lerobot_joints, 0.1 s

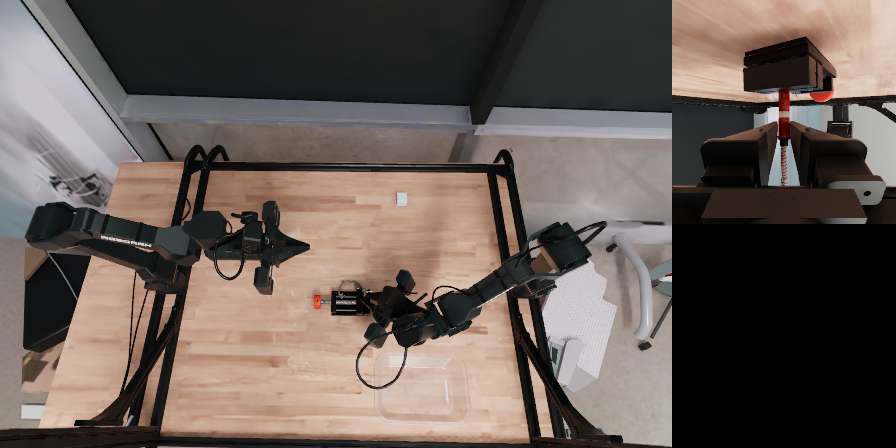R joints 25 106 41 25 47 32, 408 53 71, 79 -44 -43, 49 87 1, 11. Camera 461 326 1042, 2 -44 -90, -100 -3 -1
{"j1.pos": 25.2, "j2.pos": 105.5, "j3.pos": 40.6, "j4.pos": 25.0, "j5.pos": 46.7, "j6.pos": 32.4, "grip.pos": 13}

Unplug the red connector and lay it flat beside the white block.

{"j1.pos": 25.0, "j2.pos": 96.8, "j3.pos": 44.6, "j4.pos": 11.5, "j5.pos": 47.8, "j6.pos": 32.2, "grip.pos": 0}
